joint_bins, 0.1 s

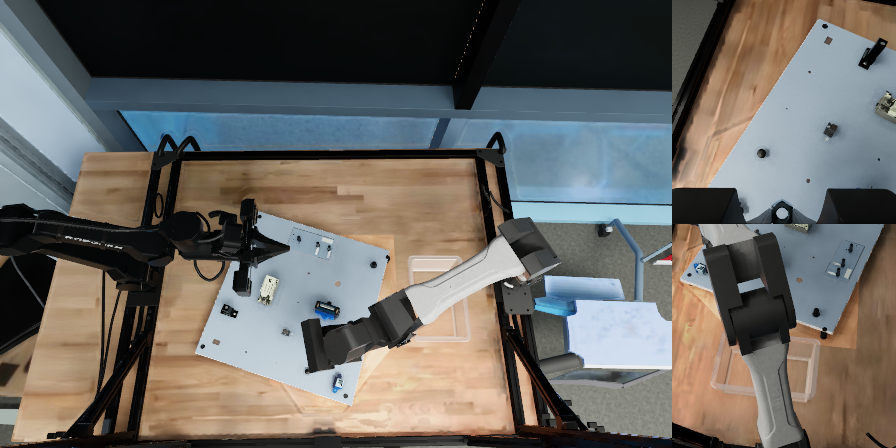R joints 26 114 91 -29 10 10, 452 194 112, 61 11 -78, 20 -98 2, 16. Camera 454 304 1069, -1 -39 -92, -100 0 1

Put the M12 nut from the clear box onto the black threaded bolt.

128 134 133 128 128 128 0
